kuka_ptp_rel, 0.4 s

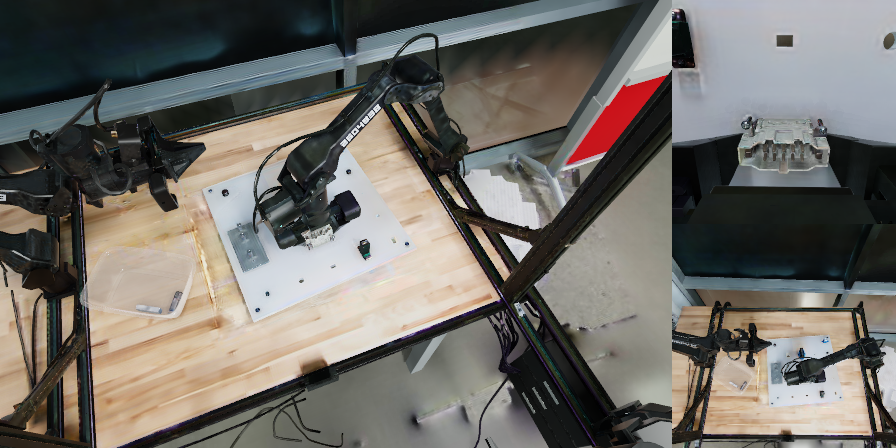R joints 16 119 89 -62 1 100, 367 103 58, -4 -2 -100, 99 10 -4, 64. Camera 494 562 856, -19 -50 -84, -94 35 0

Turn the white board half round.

PTP_REL {A1 1.59, A2 -9.50, A3 -13.27, A4 4.34, A5 1.37, A6 -14.88}
GRIP(22.7)
